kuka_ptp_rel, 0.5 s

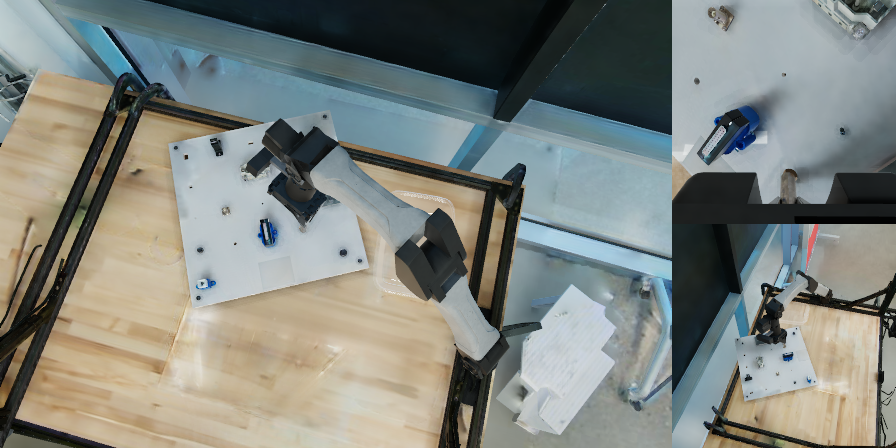R joints -29 134 122 -71 -18 -6, 409 -171 71, 25 22 -94, -34 -89 -30, 13. Camera 292 34 945, 6 -24 -97, -97 -26 0

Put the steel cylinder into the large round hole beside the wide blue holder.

PTP_REL {A1 -0.13, A2 -0.11, A3 -0.56, A4 0.50, A5 -0.32, A6 -0.14}
GRIP(0.0)
